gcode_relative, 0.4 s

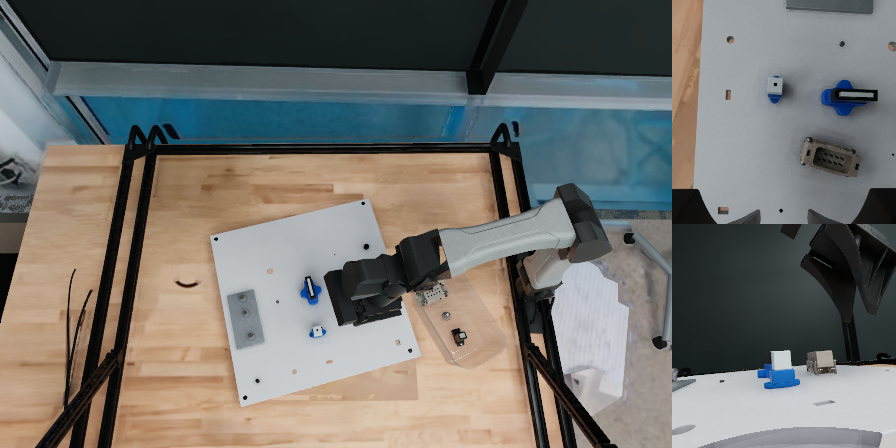R 356 60 117, 36 7 -93, 29 -96 4, 40. Camera 452 307 1060, -2 -41 -91, -100 1 2

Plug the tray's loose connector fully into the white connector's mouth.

G91 G1 X-101.3 Y-31.8 Z-15.5 A-2.8 B4.0 C4.4 S40.1
